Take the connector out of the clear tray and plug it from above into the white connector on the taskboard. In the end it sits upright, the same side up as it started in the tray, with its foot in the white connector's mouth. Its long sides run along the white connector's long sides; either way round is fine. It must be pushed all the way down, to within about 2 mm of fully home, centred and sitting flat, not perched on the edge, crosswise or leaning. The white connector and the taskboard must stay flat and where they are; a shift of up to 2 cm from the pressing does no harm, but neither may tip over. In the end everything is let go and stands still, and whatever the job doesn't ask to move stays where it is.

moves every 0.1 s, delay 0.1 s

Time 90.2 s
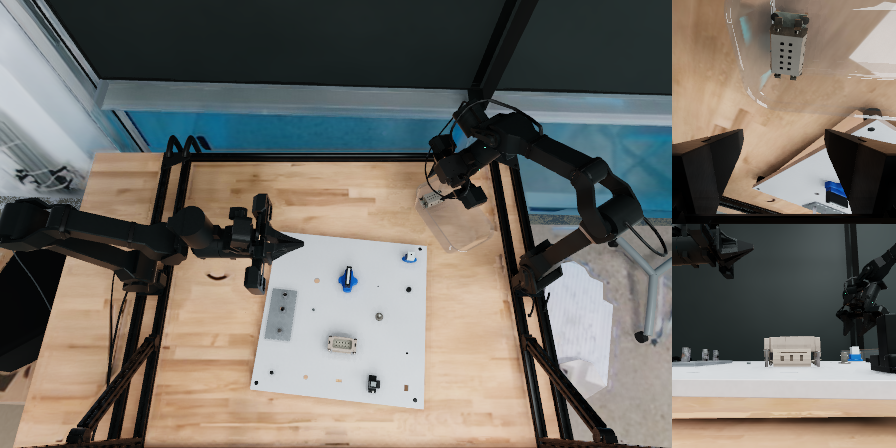C565 R561732380459591494546515413060

R505509505503498493500
R503508503503498494500
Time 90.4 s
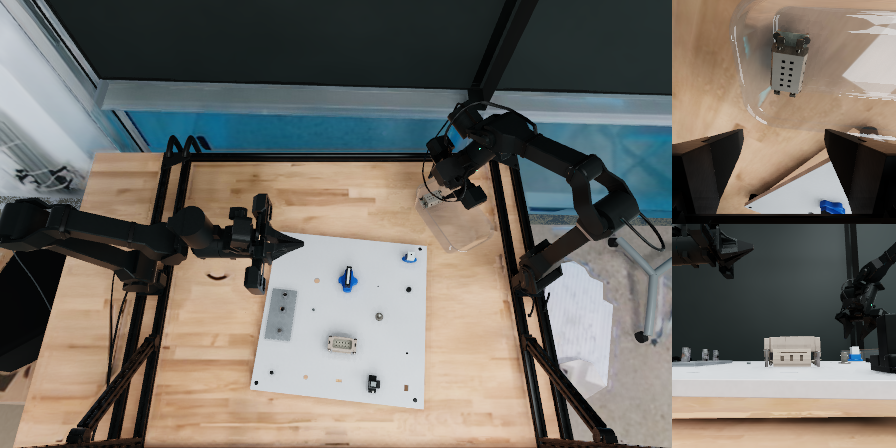C565 R562734381464593495548515414060

R501508502503498495500
R501507502502498495500
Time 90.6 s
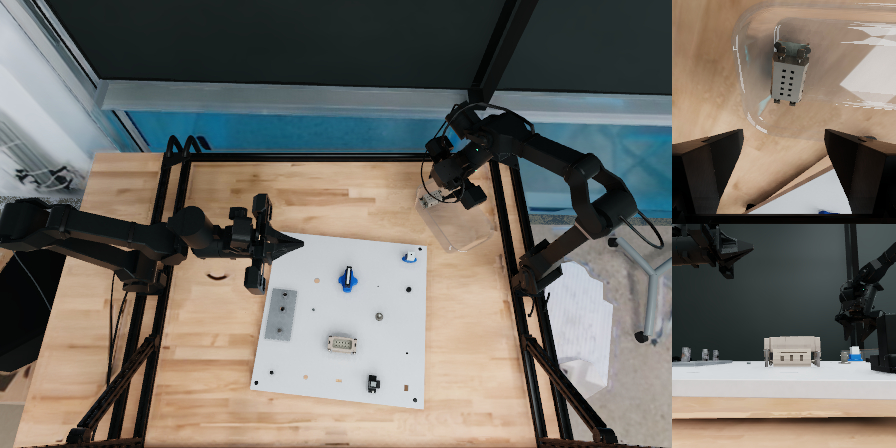C565 R562735382467594497550515415060

R502507501502498495500
R502506501502498495500
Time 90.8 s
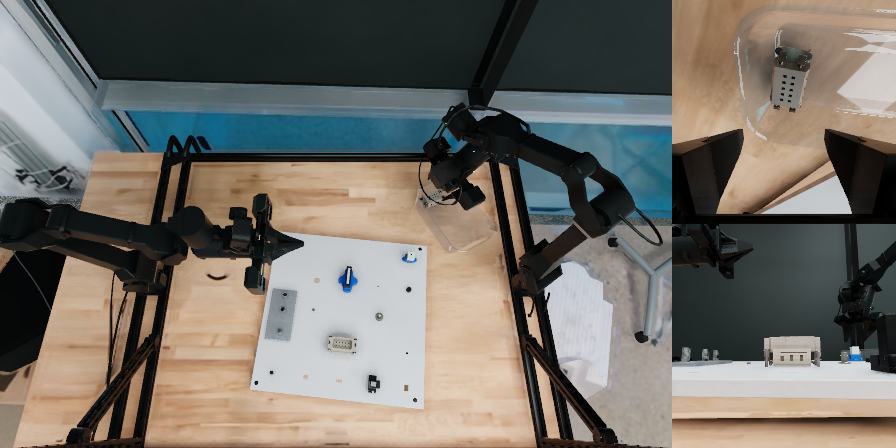C565 R563737382470595498552514415060

R502507500502498495500
R501506501502499496500
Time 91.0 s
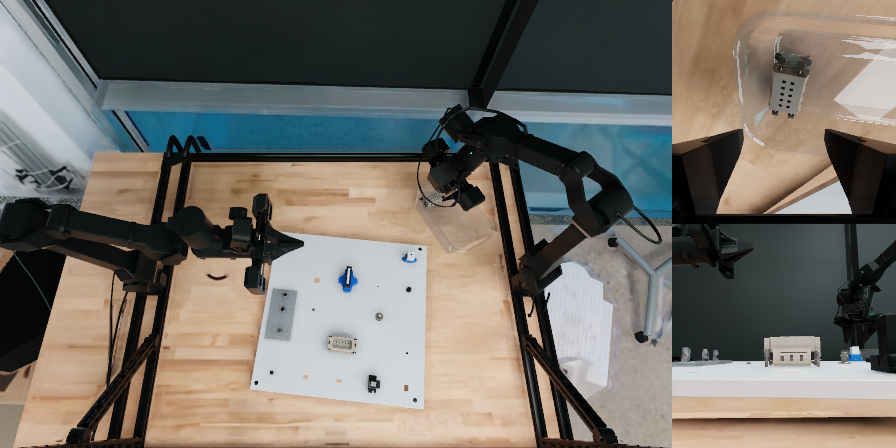C565 R563738382473596499553514417060

R501504500
hold
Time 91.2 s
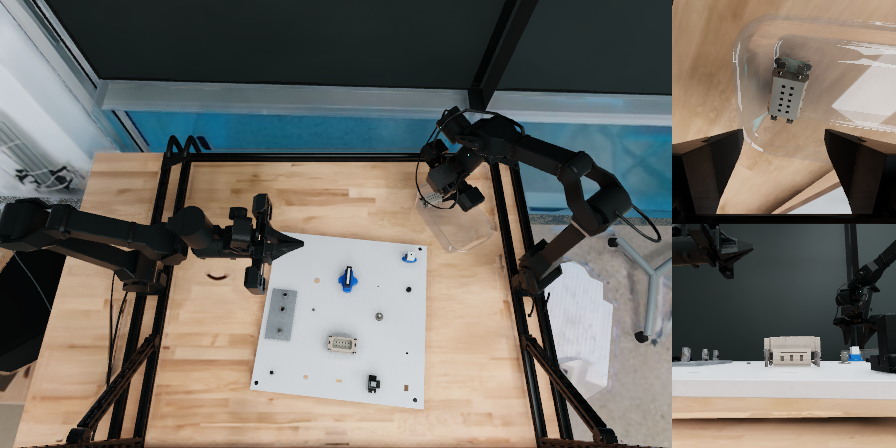C565 R563739382475597500554514417060

hold
hold
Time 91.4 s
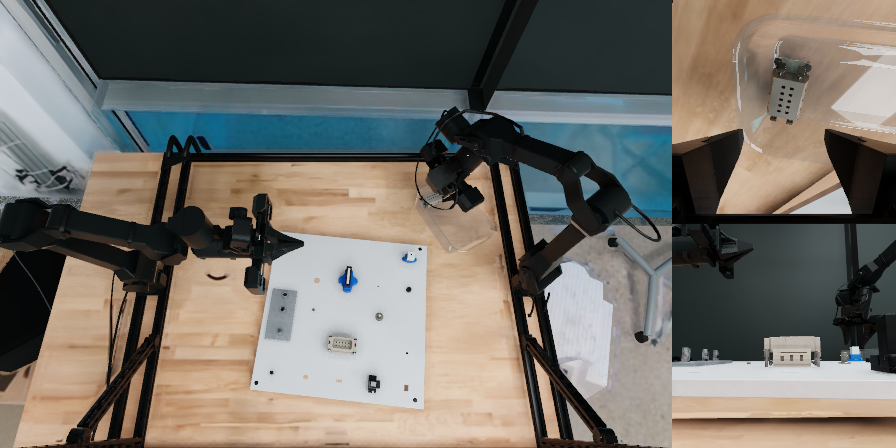C565 R563739382475597500554514417060

R500510499
R500518499
R500514499
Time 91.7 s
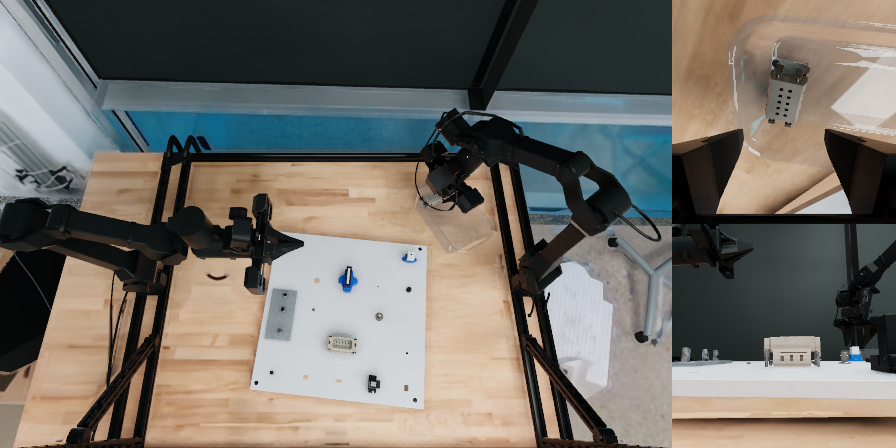C565 R563742382475597500554513417060

R500512500
R500513500
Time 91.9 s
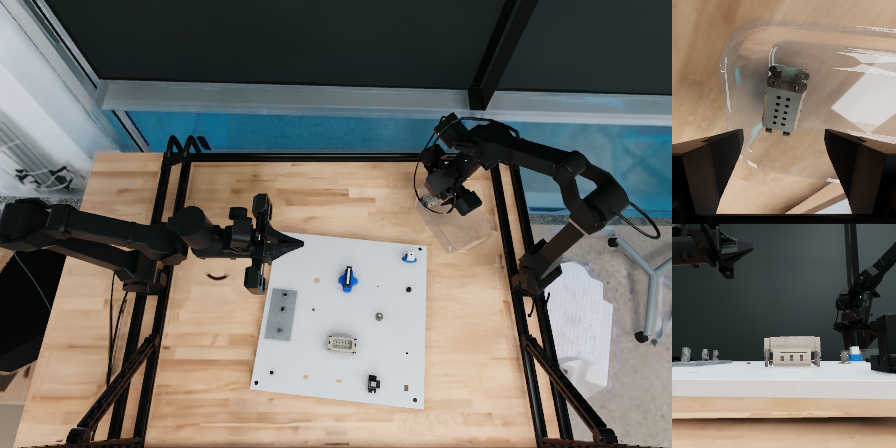C565 R563744382475597500554514417060

R500514499
R500508500
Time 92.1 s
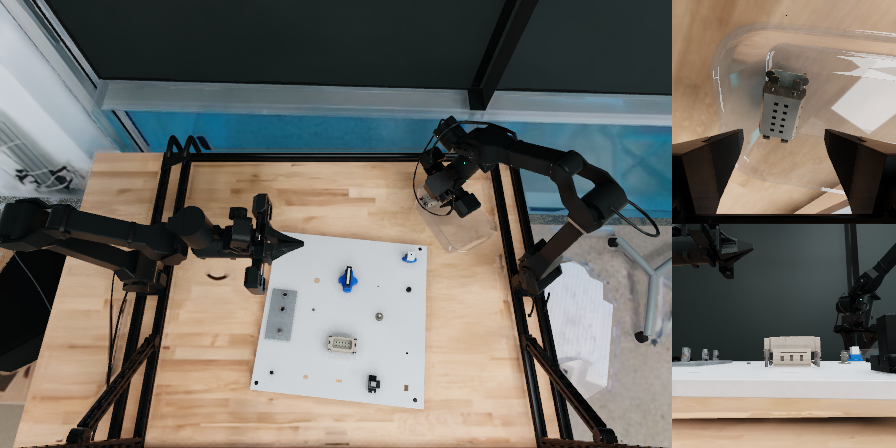C565 R563747382475597500554514417060

R500506500
R500506500
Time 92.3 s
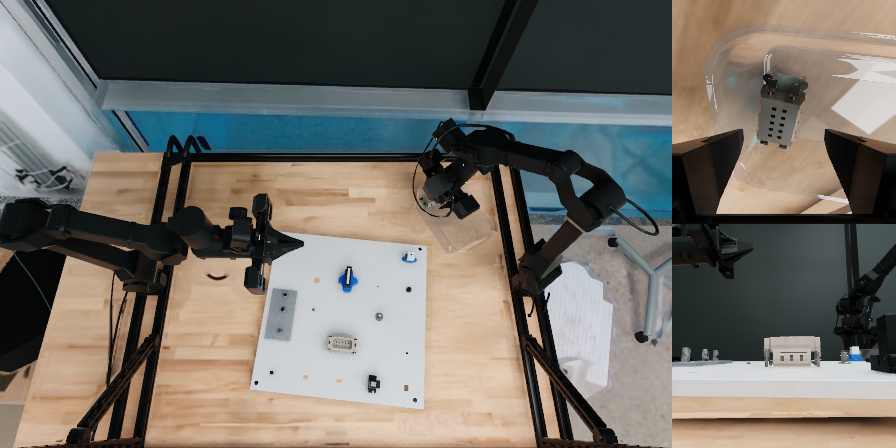C565 R563748382475597500554514417060

R500507500
R500506500
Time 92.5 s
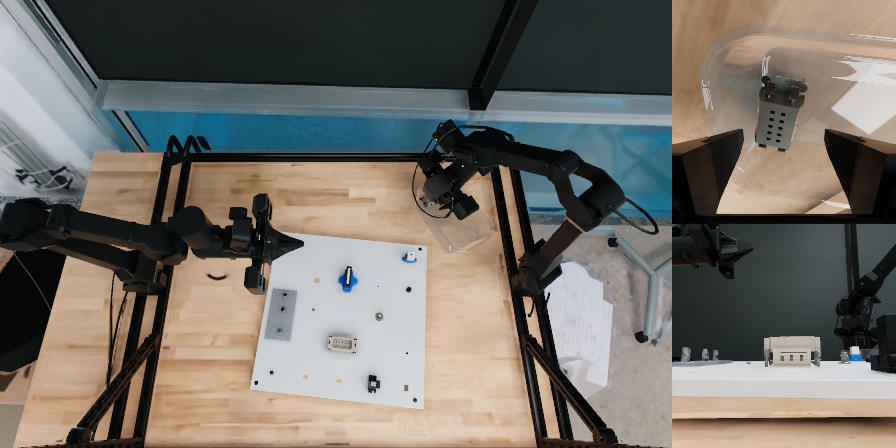C565 R563749382475597500554513417060

R500506500
R500506500
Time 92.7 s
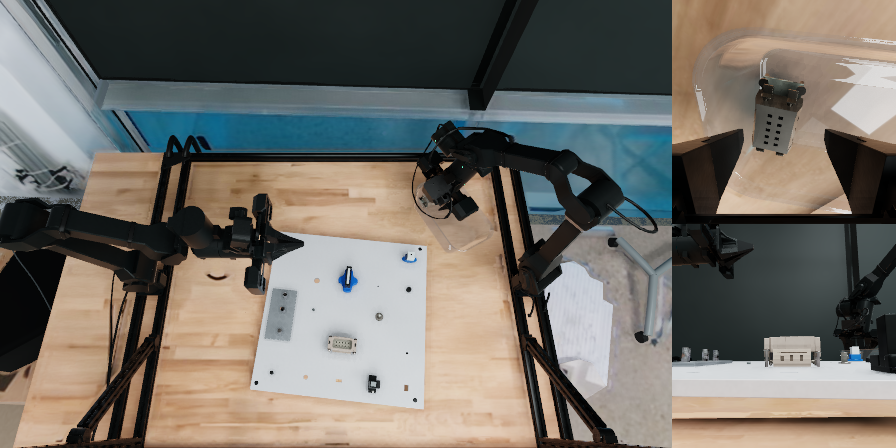C565 R563750382475597500554513417060

R500506500
R500504500
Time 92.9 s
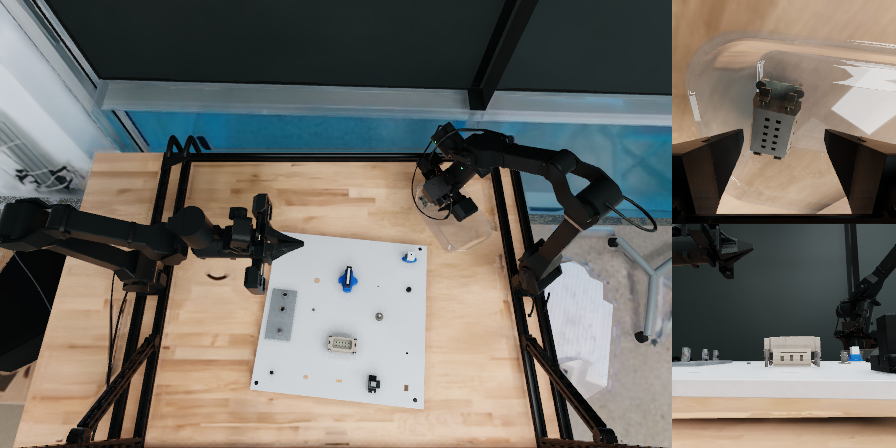C565 R563751382475597500554514417060

hold
hold
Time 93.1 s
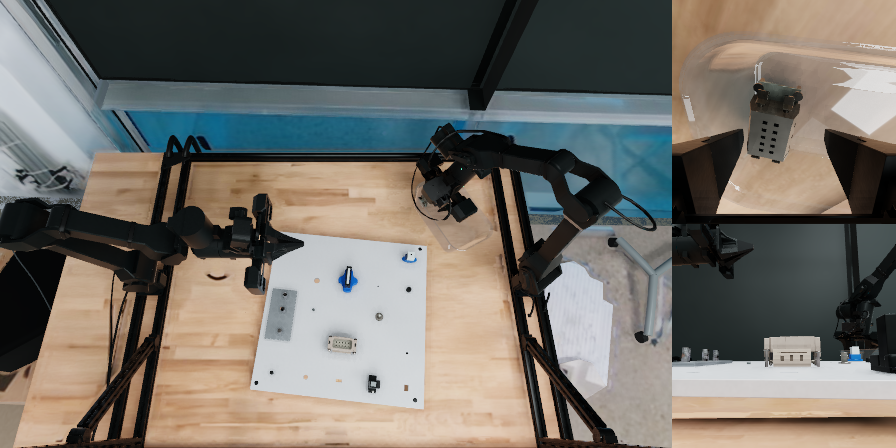C565 R563752382475597500554513417060

hold
R498500499500500500488
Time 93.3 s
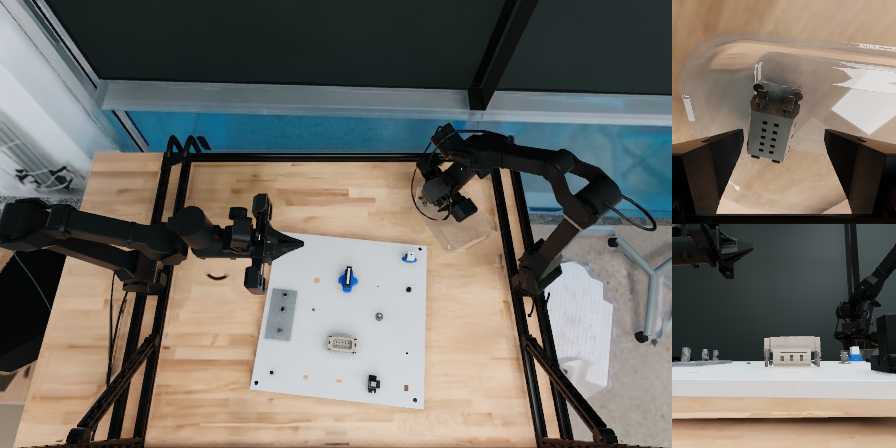C565 R563752382475597500554513417060

R496500497500500500488
R496500497500500500460
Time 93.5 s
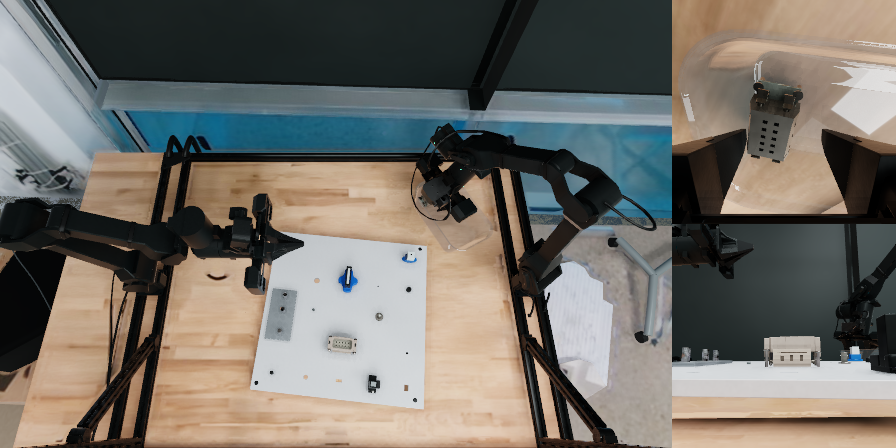C565 R562752381475597500554514417049

R499500499500500500460
R501500500500500500463
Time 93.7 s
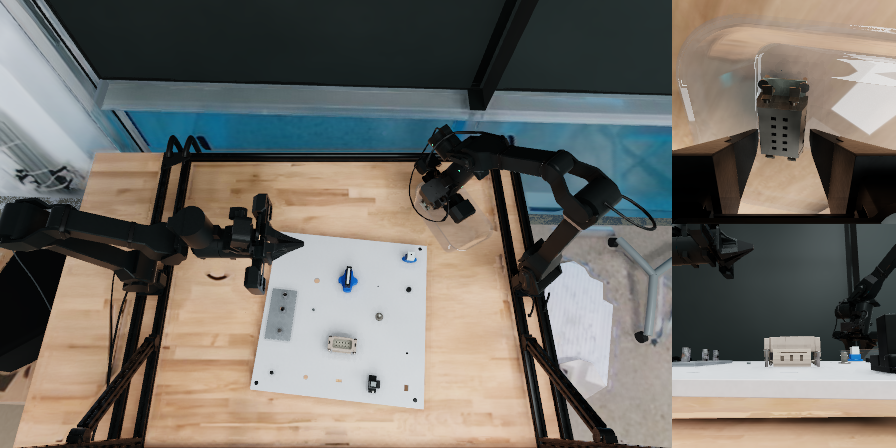C565 R562752381475597500554514417033

R501500500500500500467
R500500500500500500467
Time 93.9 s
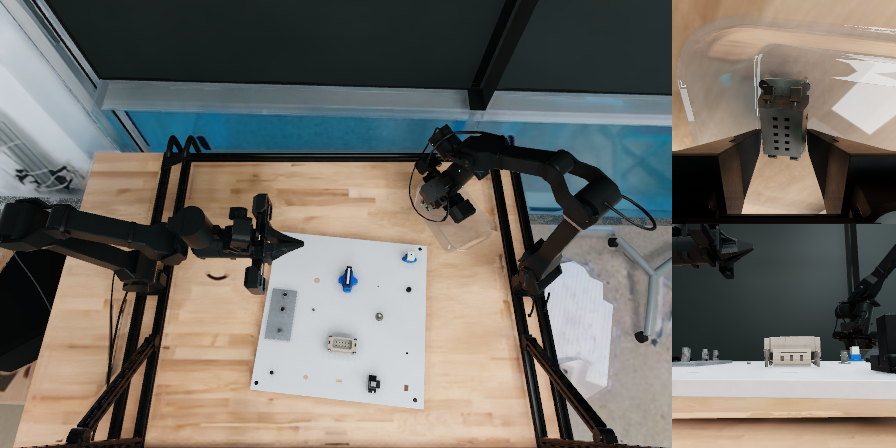C565 R562752381475597500554514417033

R500501499499500500467
R501492498
R501483498
